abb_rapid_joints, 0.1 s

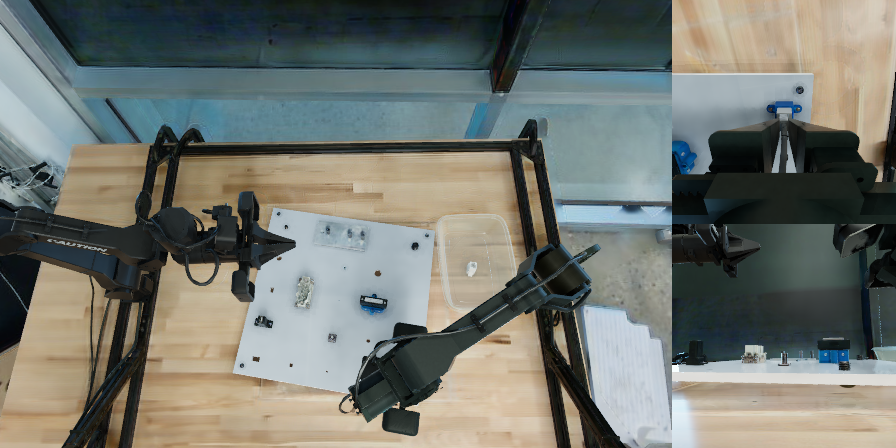R joints 31 119 98 -69 0 40, 339 204 82, 0 0 -100, 16 99 0, 8. Camera 438 296 1039, 3 -40 -91, -100 -1 -3
MoveAbsJ [31.0,118.8,97.7,-68.9,0.2,40.3], vmax, fine, tool0;
g_MoveTo 8.0;

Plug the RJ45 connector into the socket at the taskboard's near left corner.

MoveAbsJ [31.0,119.1,96.7,-67.8,0.4,40.7], vmax, fine, tool0;
g_MoveTo 0.0;
